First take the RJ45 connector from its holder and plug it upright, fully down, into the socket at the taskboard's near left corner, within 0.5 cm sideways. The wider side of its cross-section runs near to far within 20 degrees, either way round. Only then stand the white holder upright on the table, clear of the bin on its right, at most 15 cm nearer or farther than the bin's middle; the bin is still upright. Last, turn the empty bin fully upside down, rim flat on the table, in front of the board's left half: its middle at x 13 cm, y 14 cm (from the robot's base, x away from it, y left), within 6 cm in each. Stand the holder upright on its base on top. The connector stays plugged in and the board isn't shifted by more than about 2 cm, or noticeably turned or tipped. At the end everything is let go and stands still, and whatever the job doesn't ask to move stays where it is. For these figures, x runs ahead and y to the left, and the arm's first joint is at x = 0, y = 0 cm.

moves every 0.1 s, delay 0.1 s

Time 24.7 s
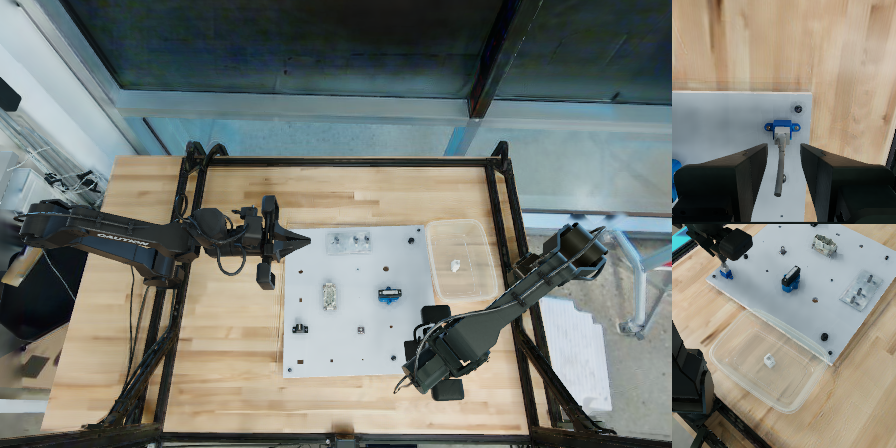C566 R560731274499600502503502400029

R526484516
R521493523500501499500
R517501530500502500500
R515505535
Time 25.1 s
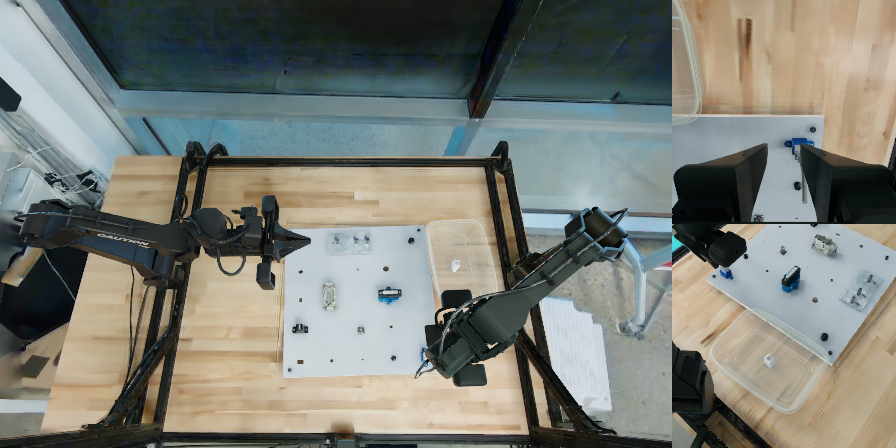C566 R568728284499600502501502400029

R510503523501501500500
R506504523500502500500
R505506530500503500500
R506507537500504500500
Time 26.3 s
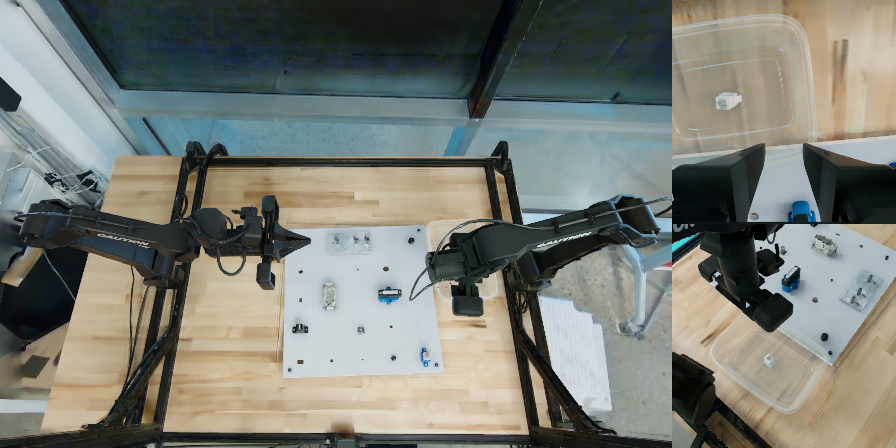C566 R575734318500600502491502400033

R503506525
R503510518
R502513514501501500500
R503514512
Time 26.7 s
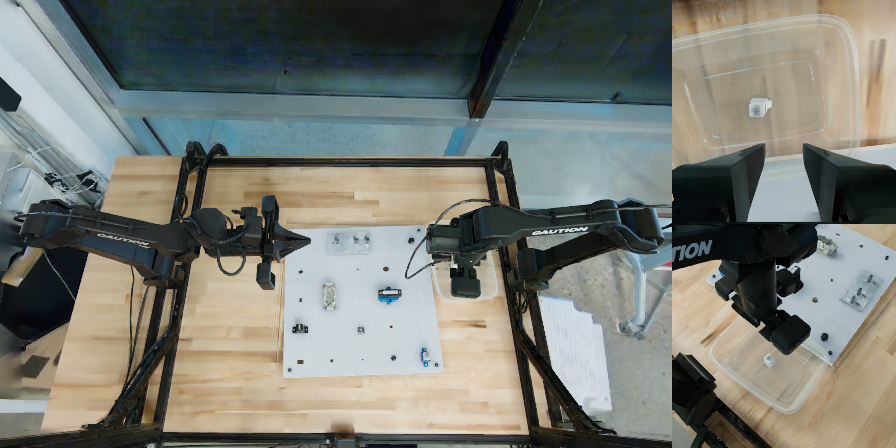C566 R577738327500600501489501401033

R502511509
R502509508
R501507507
R501506505
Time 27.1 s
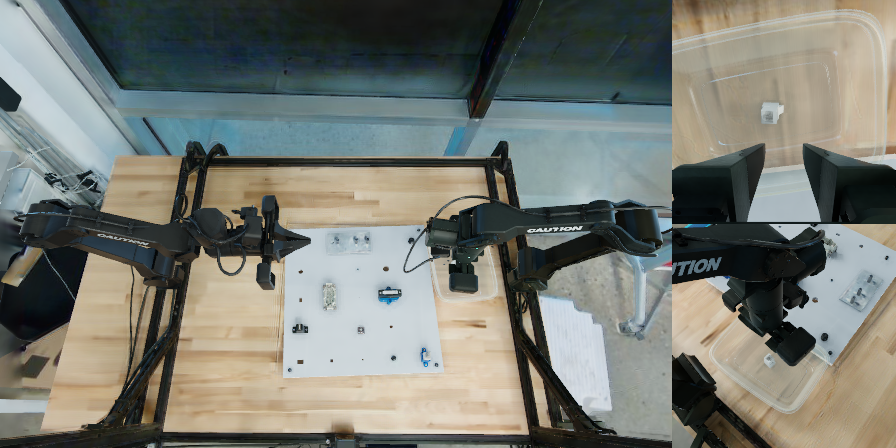C566 R577742330500600501488501401033

R501505504
R501505504
R501505504
R501505505
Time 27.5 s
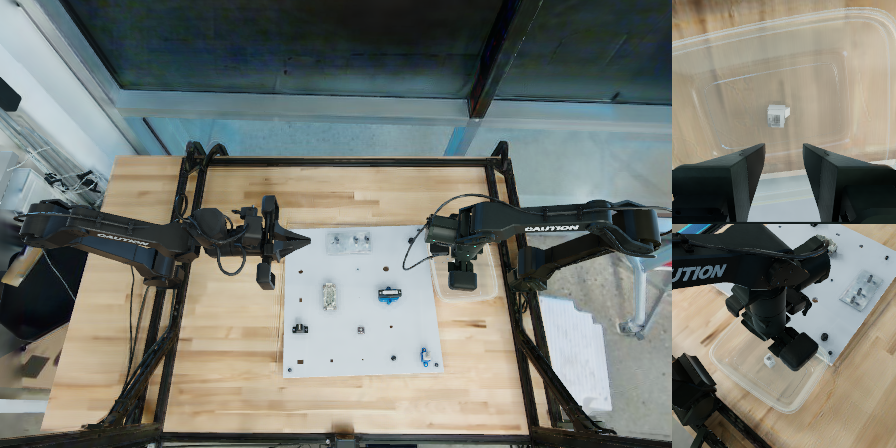C566 R578744331500600501488501401033

R501503503
hold
hold
hold
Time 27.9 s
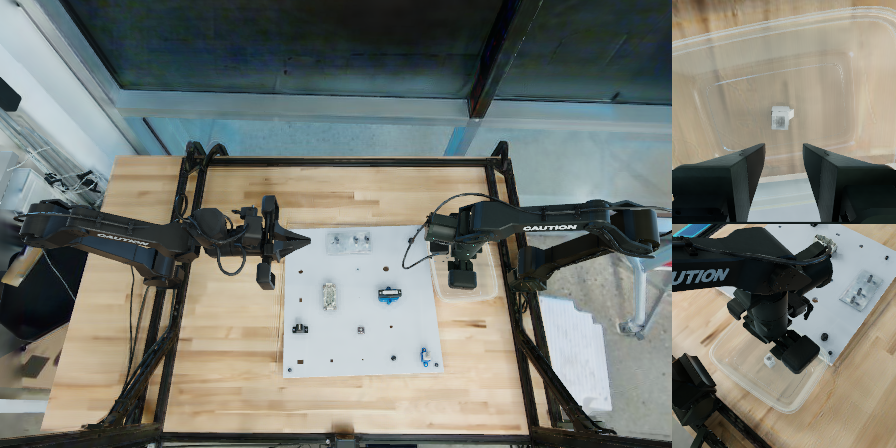C566 R578744332500600501489501401033

hold
R508508502500501500500
R516516503
R512516502
R503511501
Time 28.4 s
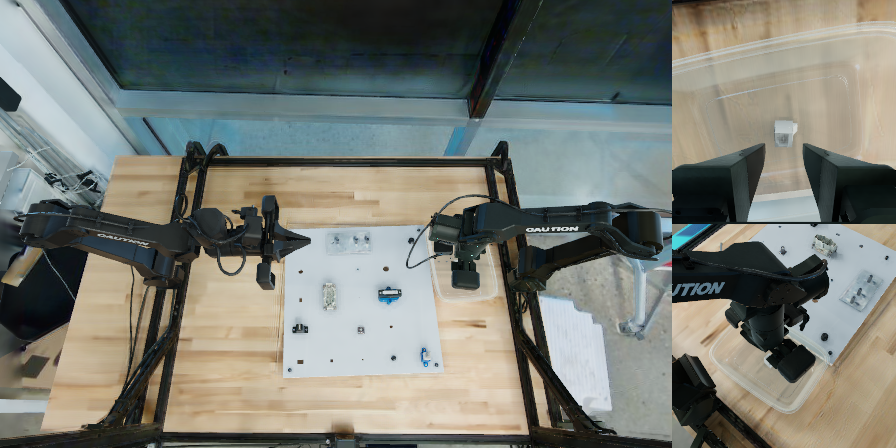C566 R582749333500600501488501401033

R499507500
R501505500
R501503500
hold
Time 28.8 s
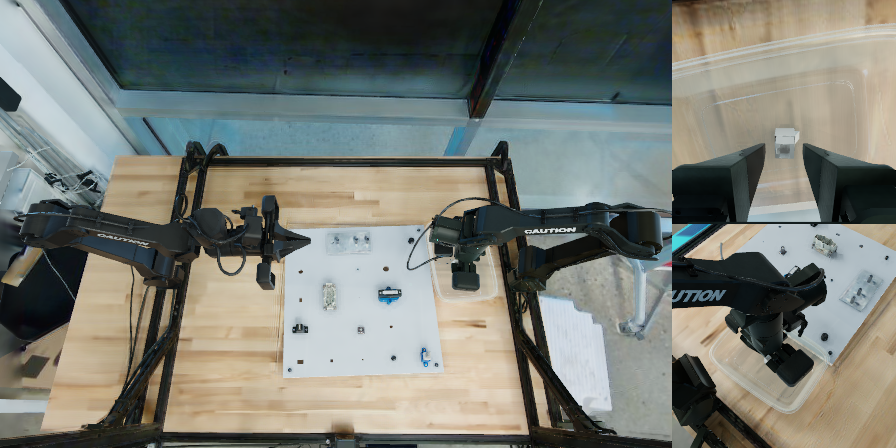C566 R582751333500600501488501401033

R499500501500500501467
R500500500500500500467
R500500500500500500479
R499500500500500501485
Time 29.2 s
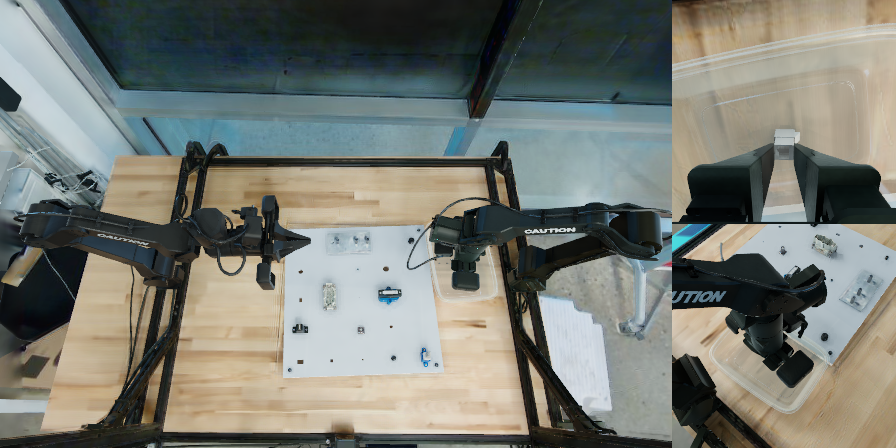C566 R582751332500600501488501401016

R500500500500500500485
R501501500500500500485
R499496500
R500493500
R500480500
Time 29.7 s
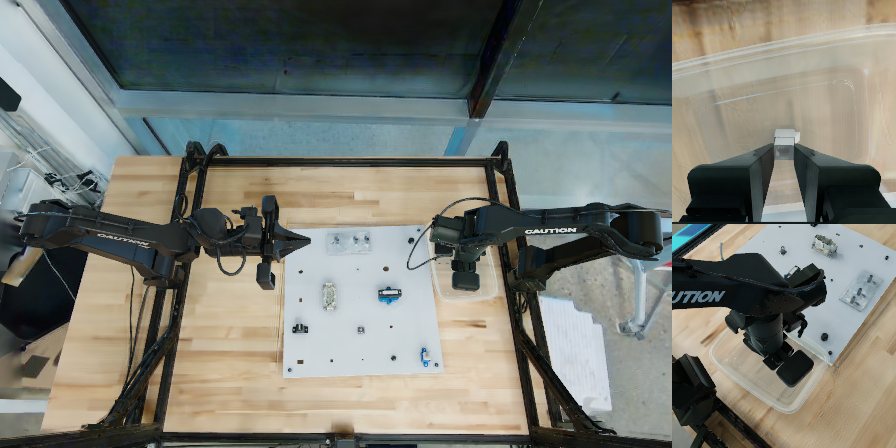C566 R582750333499600502488501401016

R501470500
R500479500
R500494500
hold
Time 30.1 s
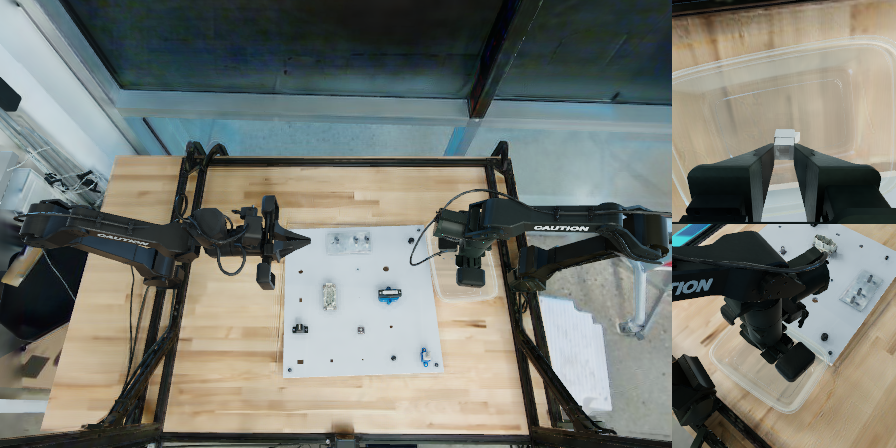C566 R582742333499600502488501401016

hold
hold
R499481507
R497462514
R493468524
